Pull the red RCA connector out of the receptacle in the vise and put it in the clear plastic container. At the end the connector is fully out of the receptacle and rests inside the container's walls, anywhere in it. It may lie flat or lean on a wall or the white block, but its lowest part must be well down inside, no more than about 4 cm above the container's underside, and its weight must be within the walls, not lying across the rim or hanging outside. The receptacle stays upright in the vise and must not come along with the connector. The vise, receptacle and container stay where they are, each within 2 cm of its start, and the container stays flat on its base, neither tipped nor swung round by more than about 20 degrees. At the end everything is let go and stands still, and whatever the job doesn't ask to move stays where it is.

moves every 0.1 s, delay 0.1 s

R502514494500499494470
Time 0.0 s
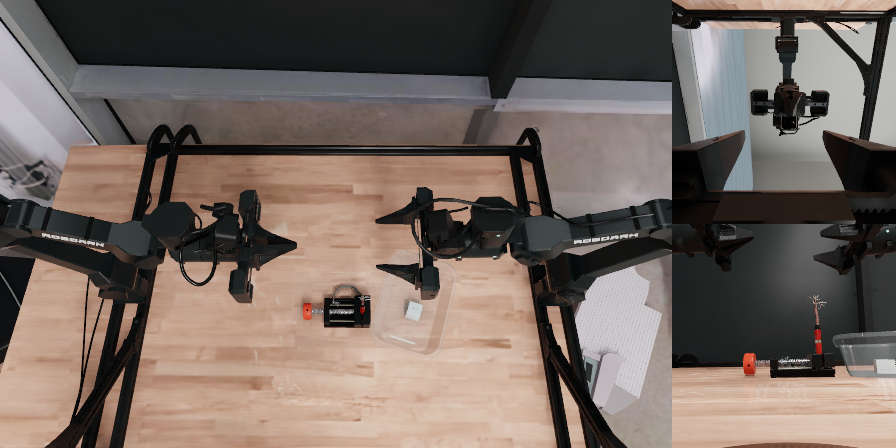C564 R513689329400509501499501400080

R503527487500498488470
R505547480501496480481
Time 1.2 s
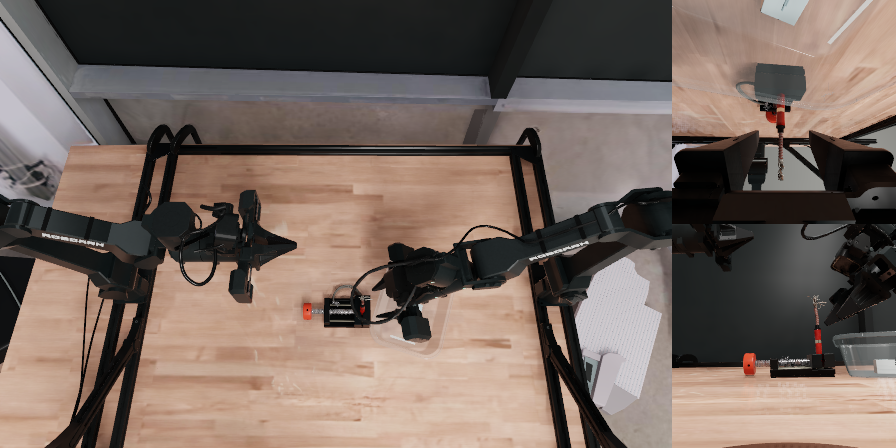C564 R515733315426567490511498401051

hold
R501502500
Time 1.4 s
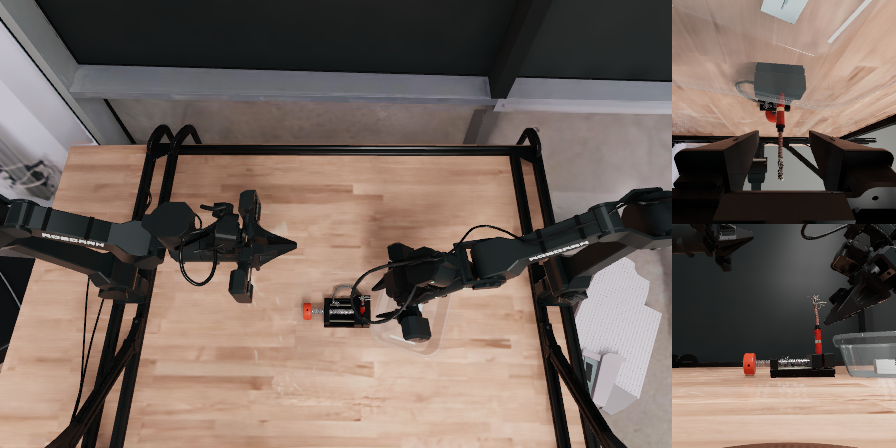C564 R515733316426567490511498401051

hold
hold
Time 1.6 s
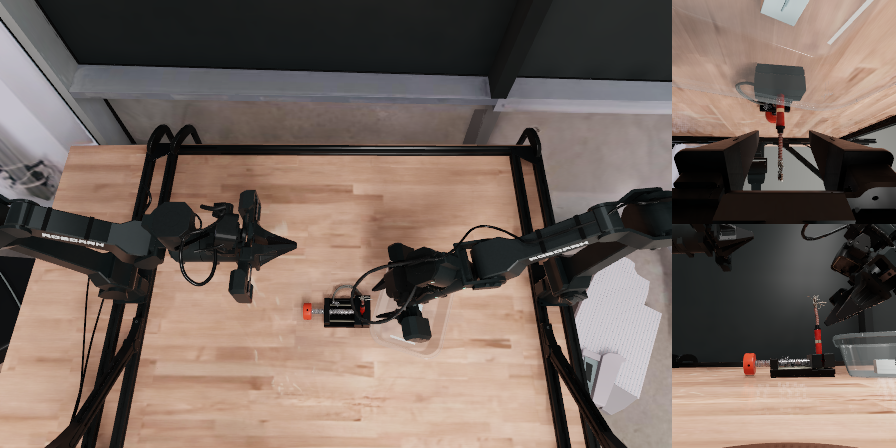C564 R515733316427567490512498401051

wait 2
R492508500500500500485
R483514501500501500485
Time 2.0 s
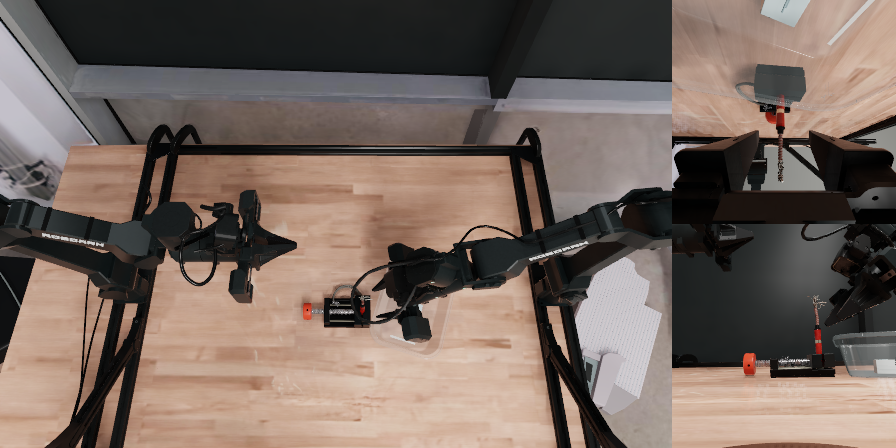C564 R514734316427568491511498401046

R481514500500501500490
R483512500
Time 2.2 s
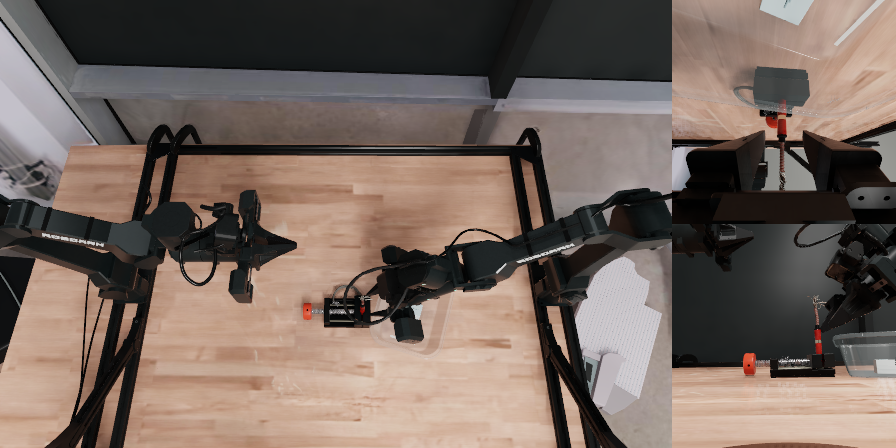C564 R510738316427568491511498401037

R488509499
R492505499
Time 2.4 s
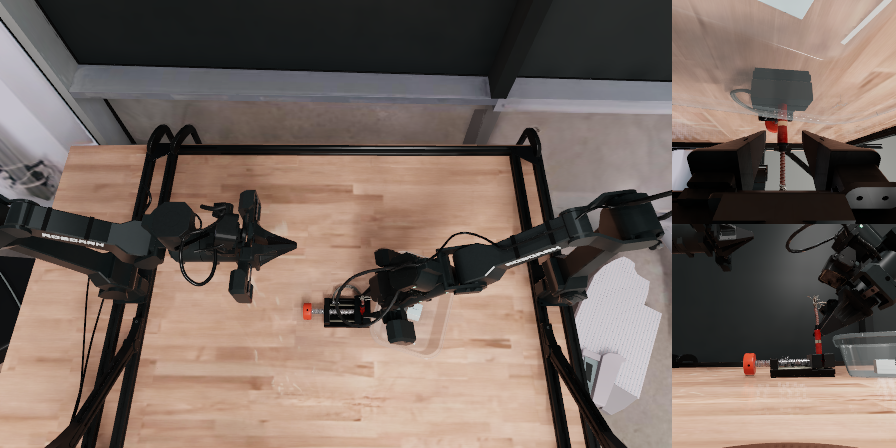C564 R508740316427568491511498401036

R496502500
hold
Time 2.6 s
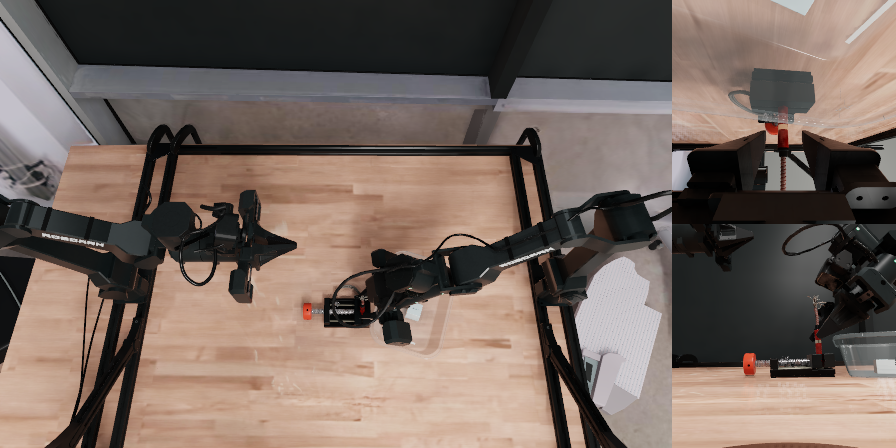C564 R507741315427568491511498401036

hold
hold
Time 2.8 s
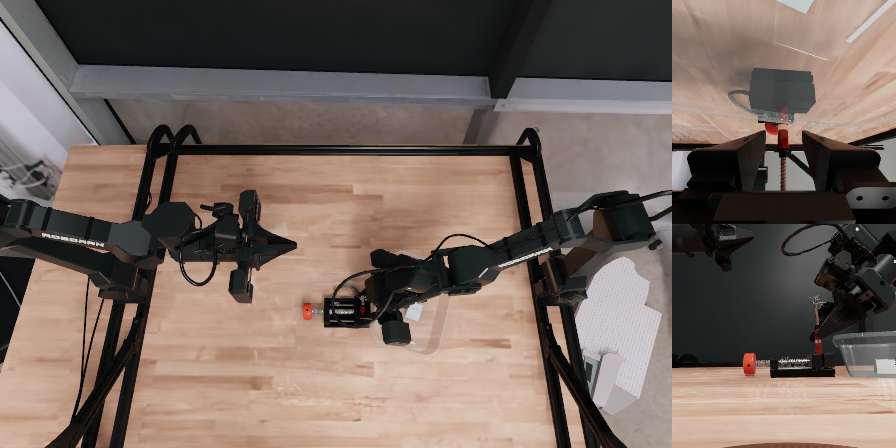C564 R507741315427568491511498401036

R500499500500500500464
R500500500500500500464
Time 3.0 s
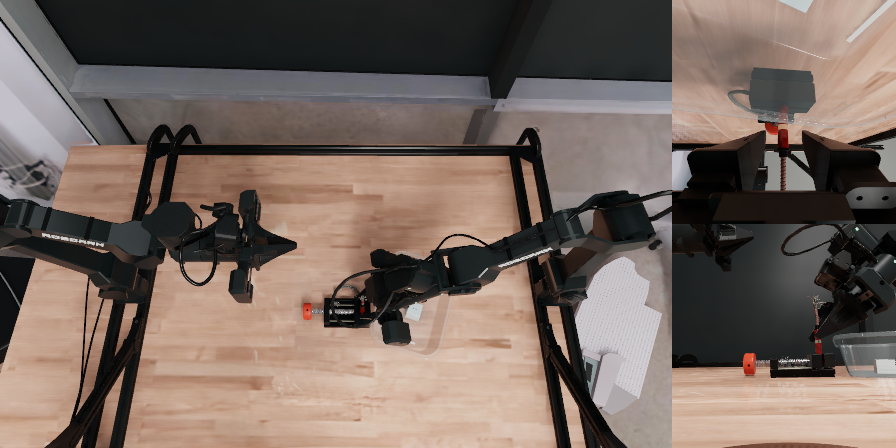C564 R507741315427568491511498401024

R500500500500500500477
R500500499500500500490
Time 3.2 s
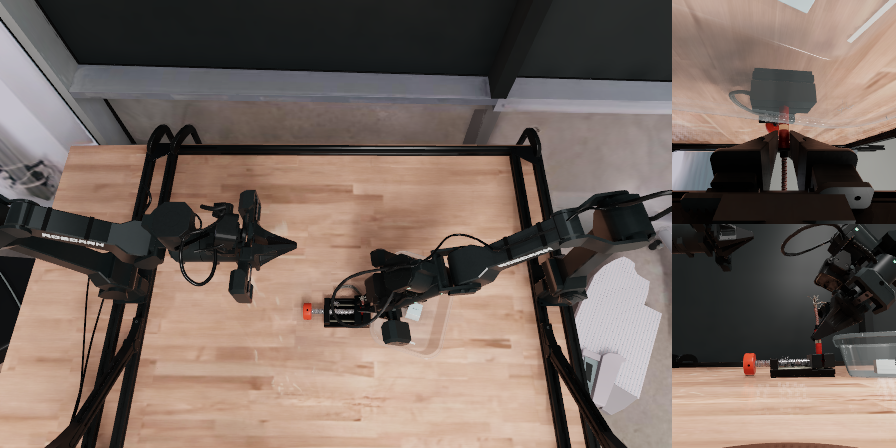C564 R507741316427568491511499401010

R500500500500500500490
R500500500500500500490
R499499503
R499498506
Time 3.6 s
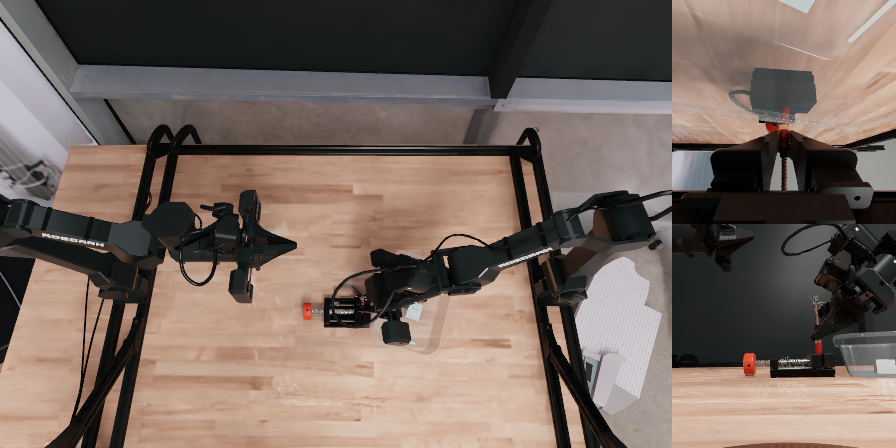C564 R507741316427568491511498401010

R499474506
R499452505
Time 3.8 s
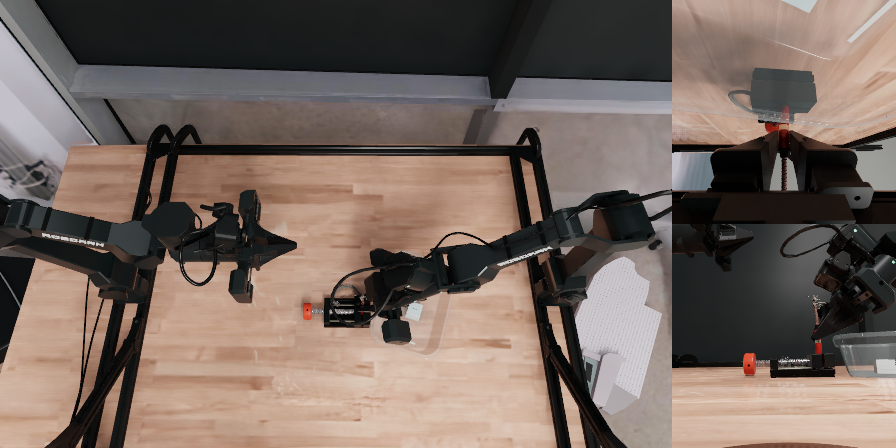C564 R507739316428569489512497401010

R498462504
R500488502
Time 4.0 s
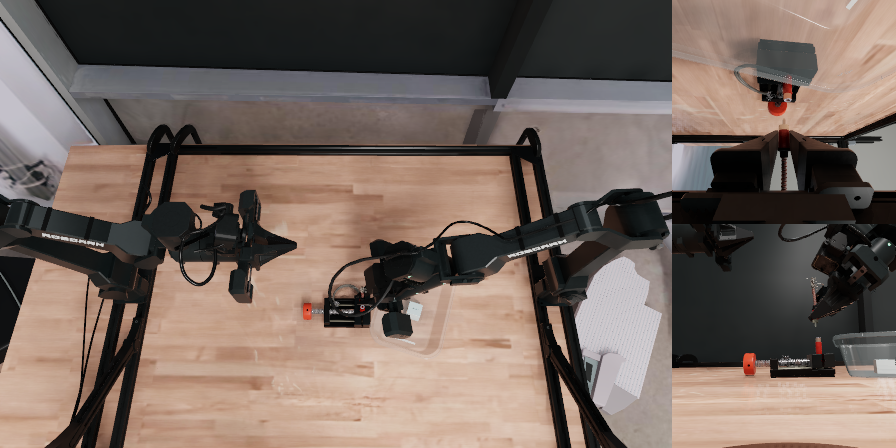C564 R506728318427567491510498401010

hold
hold
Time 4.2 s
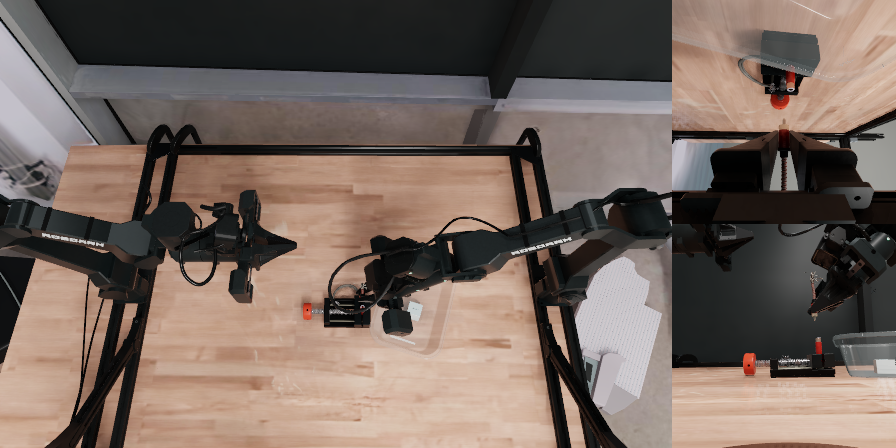C564 R506729317427568491511498401010

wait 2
R514500504501500493490
R527501508502500486490
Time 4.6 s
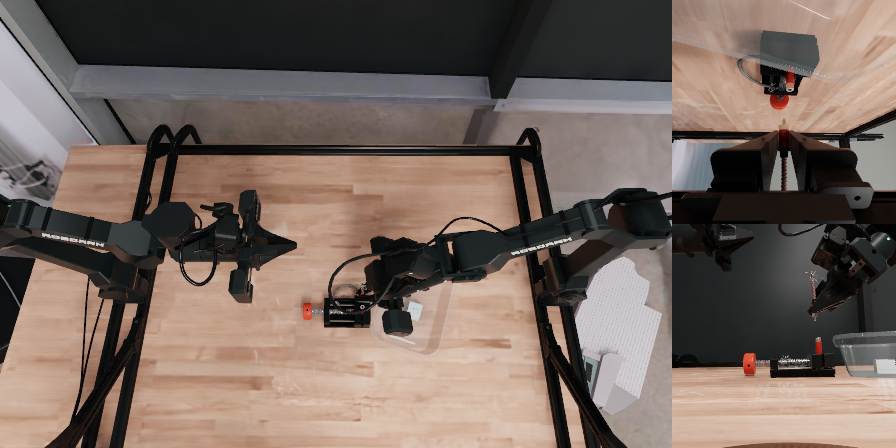C564 R507728318428569491511498401010

R542500512503500478490
R552502514504499473490
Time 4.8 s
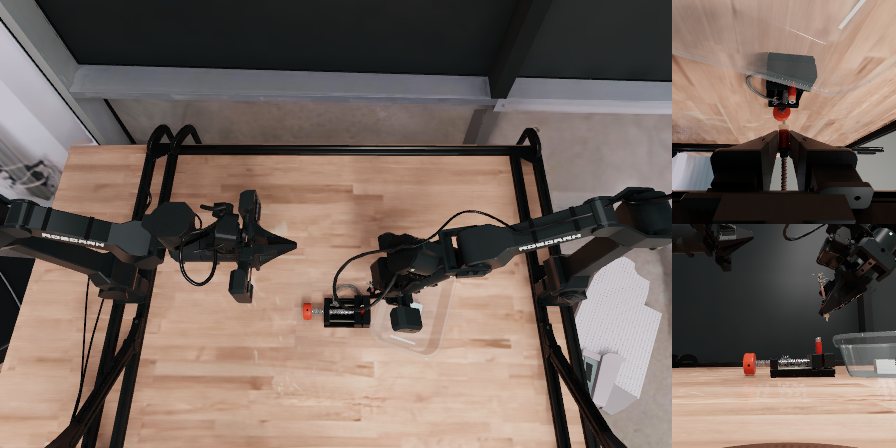C564 R516729320440579493510499401010

R556504515504499471490
R556509515504500470490
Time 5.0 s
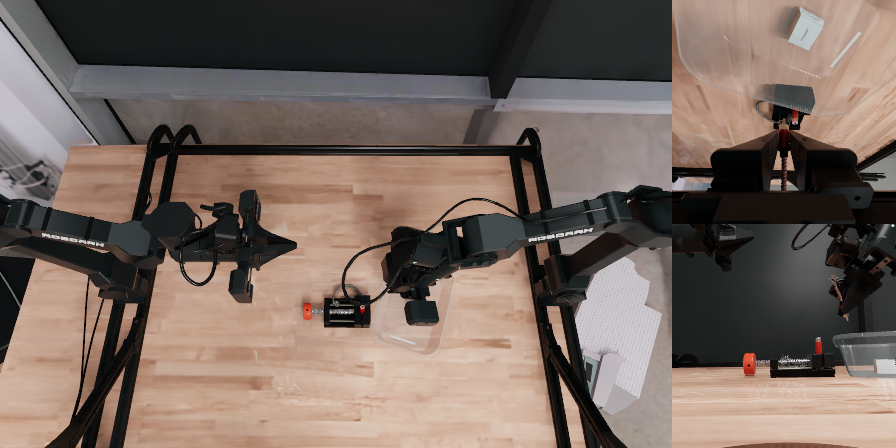C564 R528729323458590494511499401010

R548521513504500471490
R542534511504499471490
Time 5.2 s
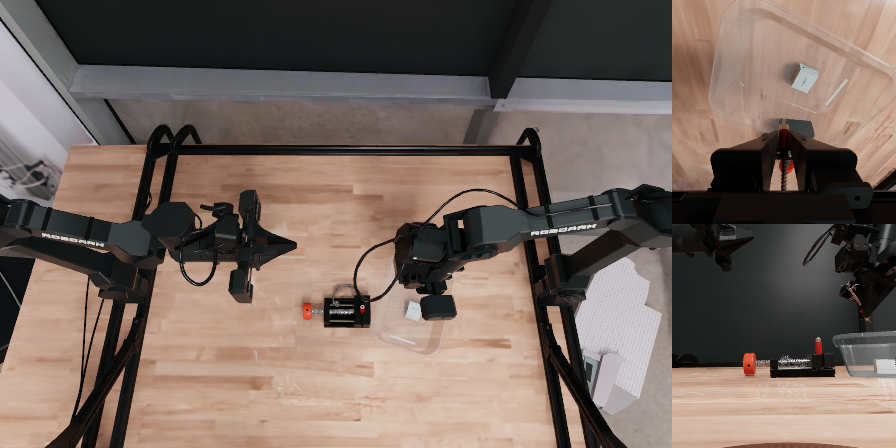C564 R538732325477597496511499401010

R526540507502499479490
R513538504502500487490
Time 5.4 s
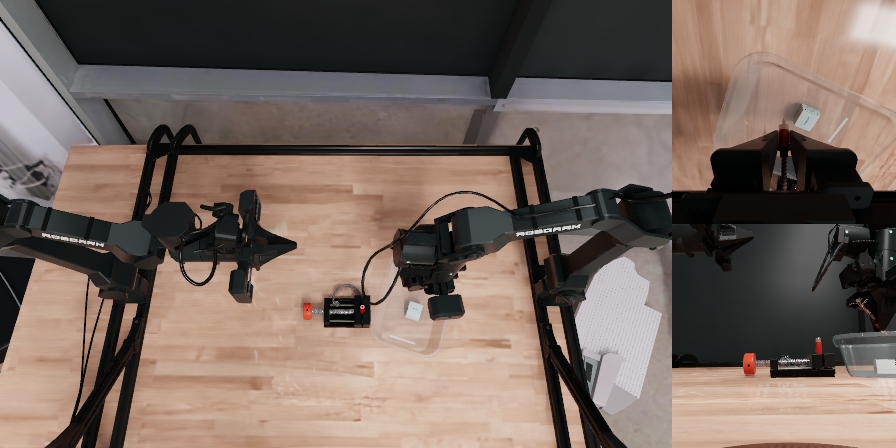C564 R545740327494600498511499401010

R505532501501500494490
R501526500
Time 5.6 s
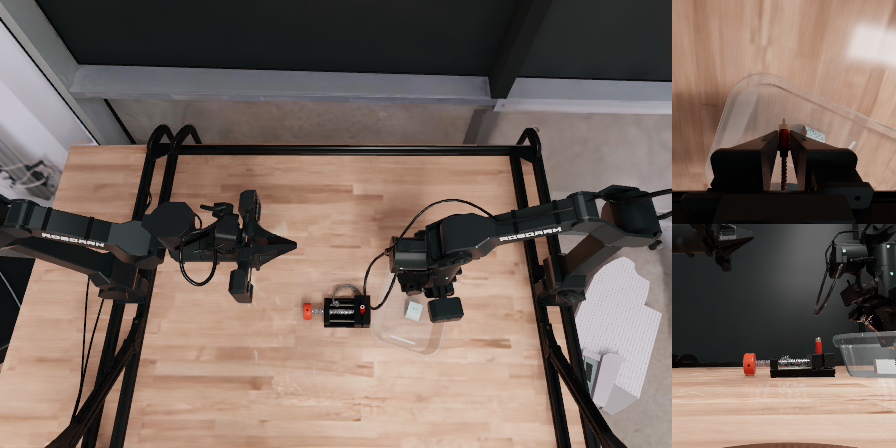C564 R546746327499600499512499401010

R500518500
R500513500
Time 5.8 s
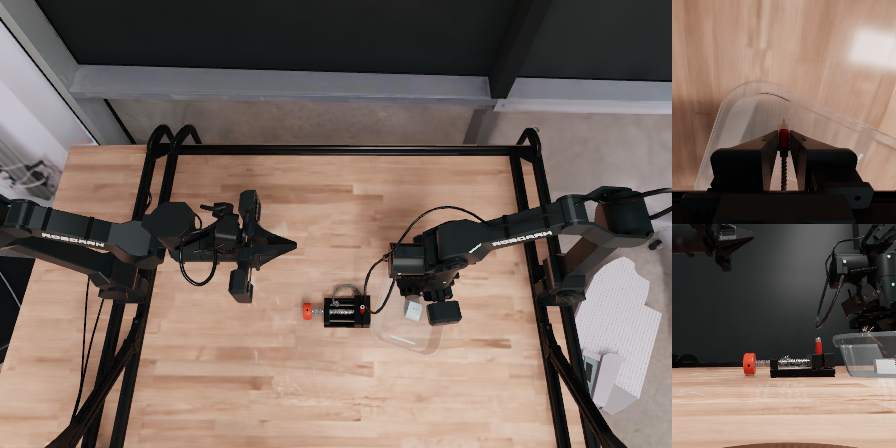C564 R546750327499600499512499401010

R500506500
hold
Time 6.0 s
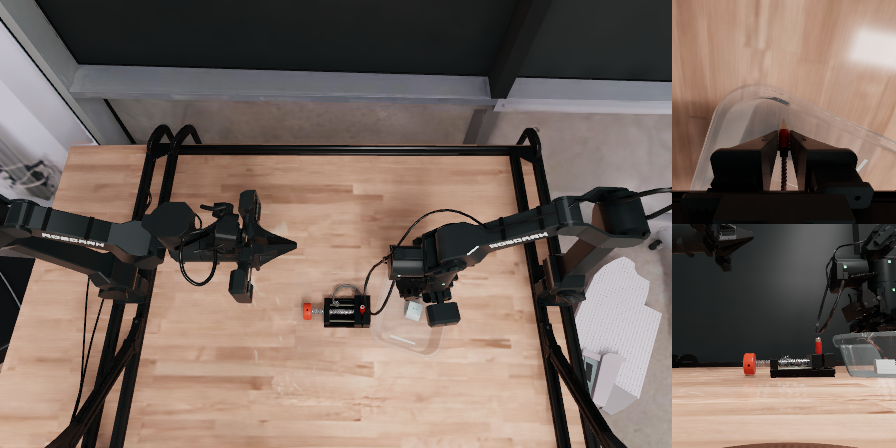C564 R546752327499600499512499401010

hold
hold
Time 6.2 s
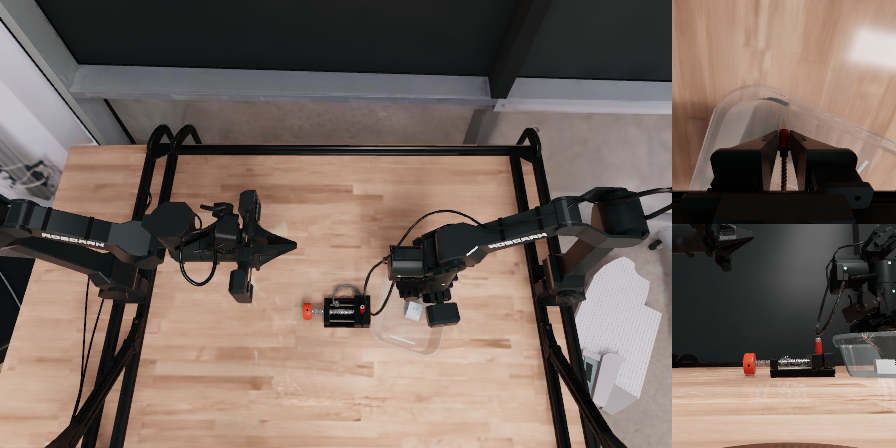C564 R546752327499600499512499401010

R500500501500500500515
R500500500500500500515
R500500500500500500513
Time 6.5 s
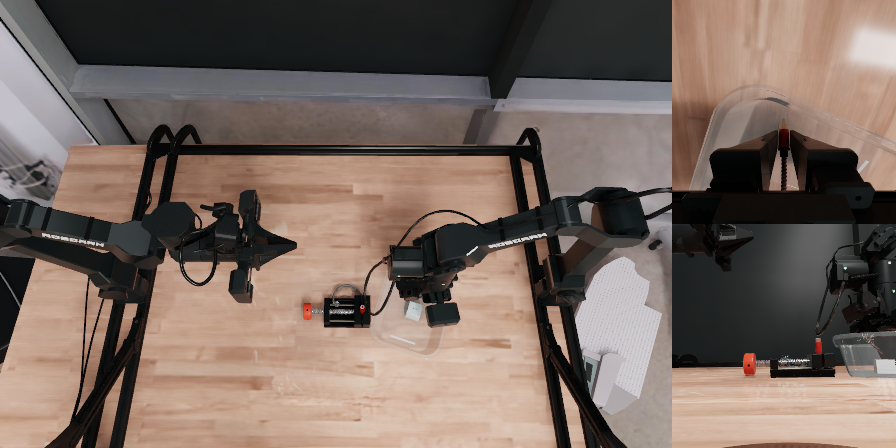C564 R546752327499600499511499401022

hold
hold
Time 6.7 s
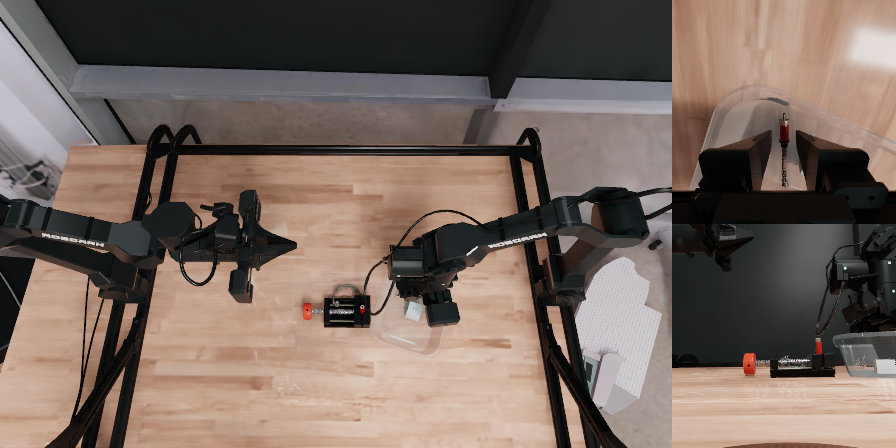C564 R546752327499600499511499401024

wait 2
R500487500
R500475500
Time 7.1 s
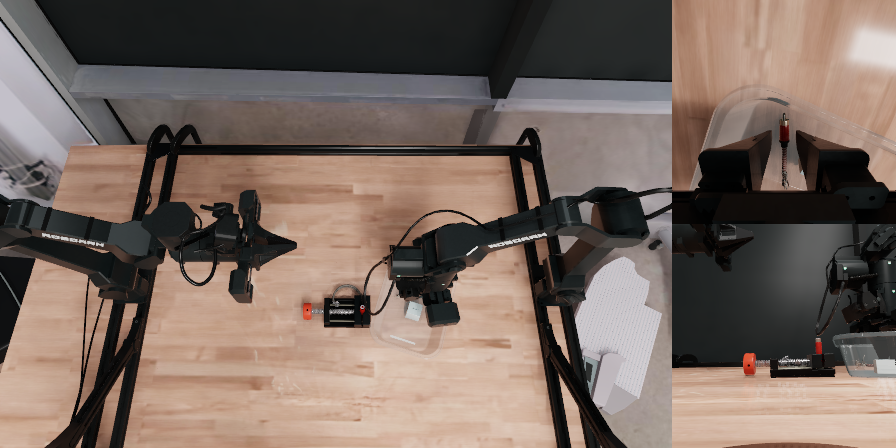C564 R545751327498600499511499401024

R501460500
R503453501
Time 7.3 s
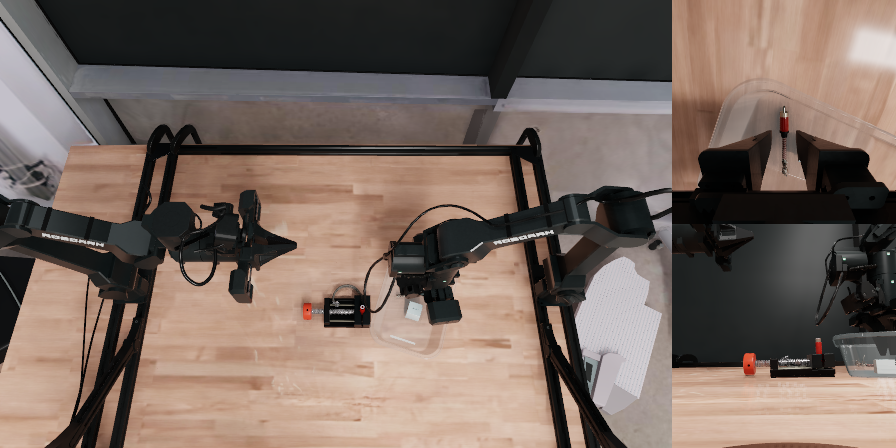C564 R546744327499600499511499401024

R506448501
R509449501
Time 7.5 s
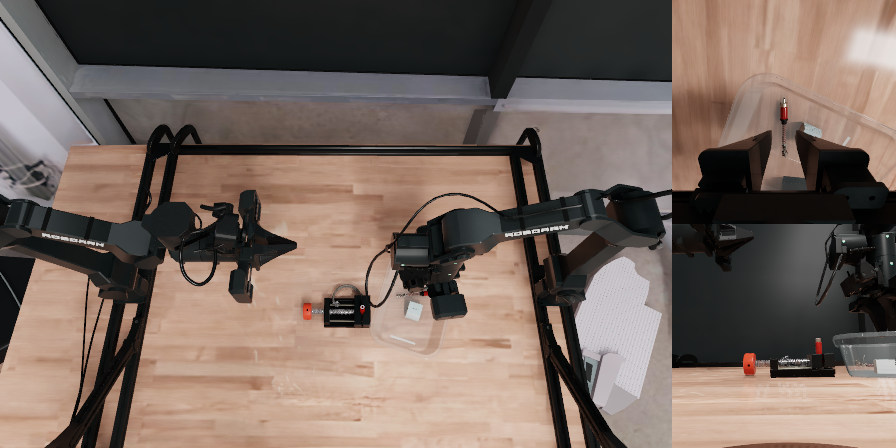C564 R547733328499600499511499401024

R510461501
R511472501
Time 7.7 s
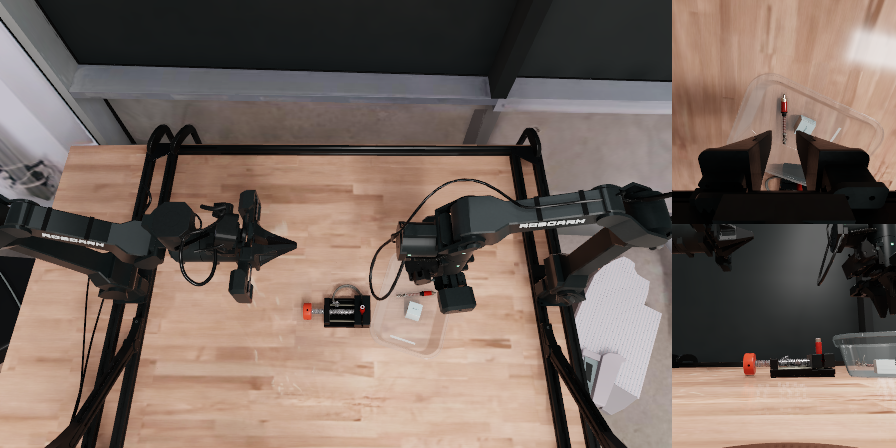C564 R549724328499600499511499401024

R507486501
R502495500
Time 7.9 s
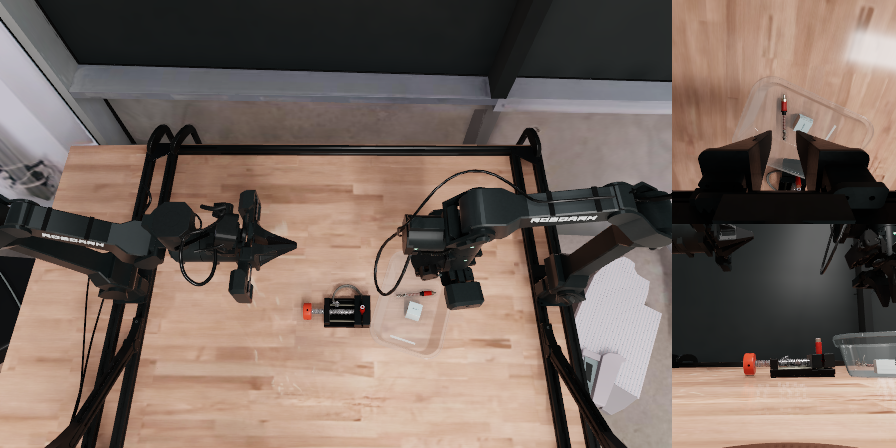C564 R550721328499600499511499401024

hold
hold
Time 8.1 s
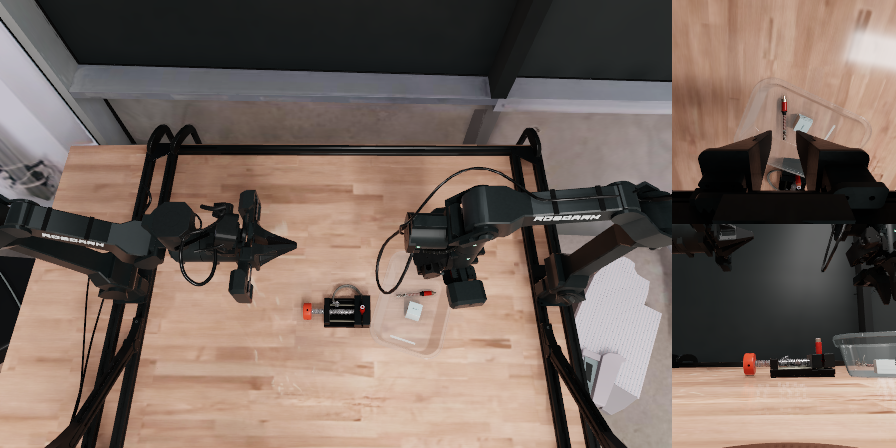C564 R550721328499600499511499401024

hold
hold
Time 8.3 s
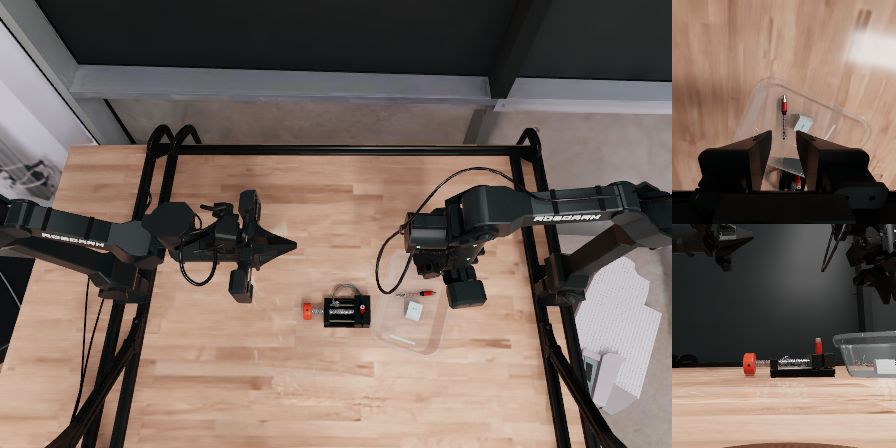C564 R550721328499600499511499401024

hold
hold
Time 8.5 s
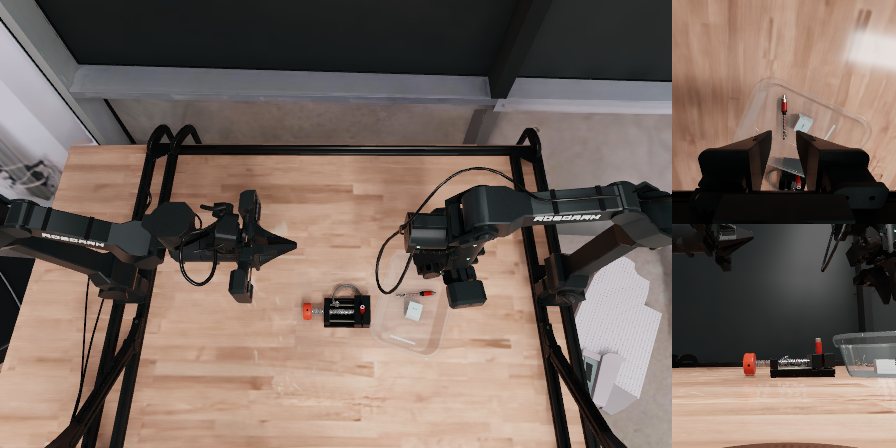C564 R550721328499600499511499401024

hold
hold
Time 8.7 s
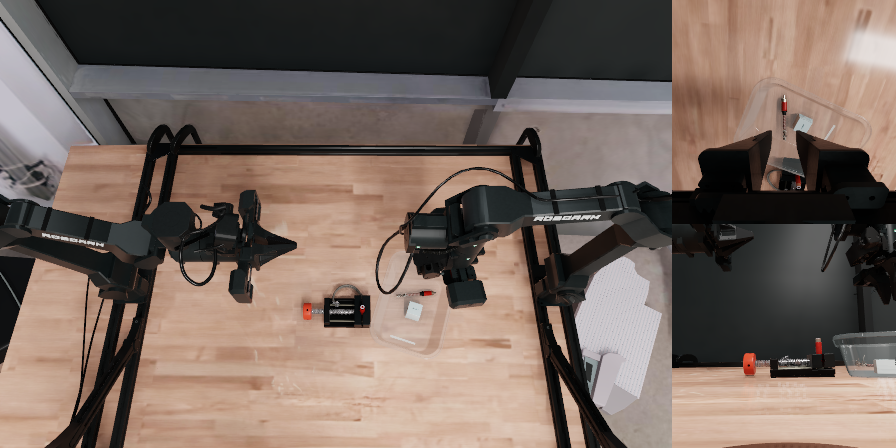C564 R550721328499600499511499401024

hold
hold
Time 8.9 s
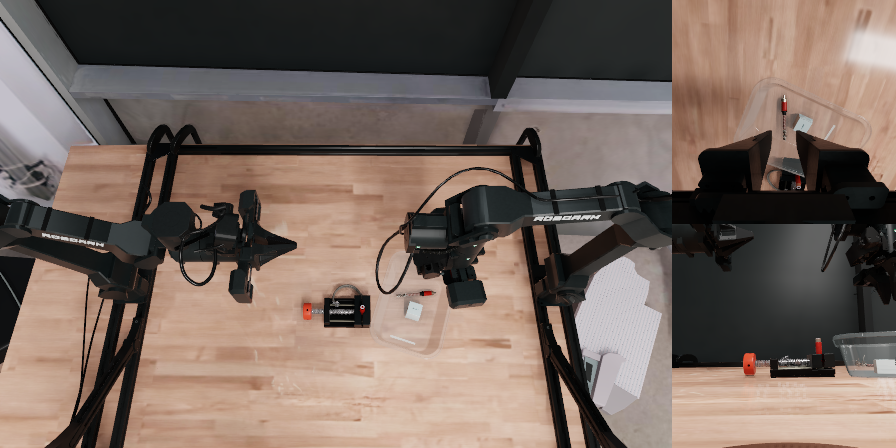C564 R550721328499600499511499401024

hold
hold
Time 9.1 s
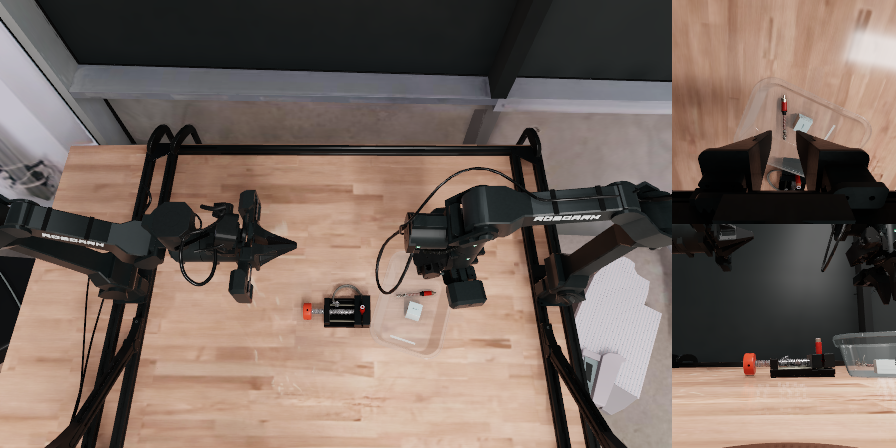C564 R550721328499600499511499401024

done
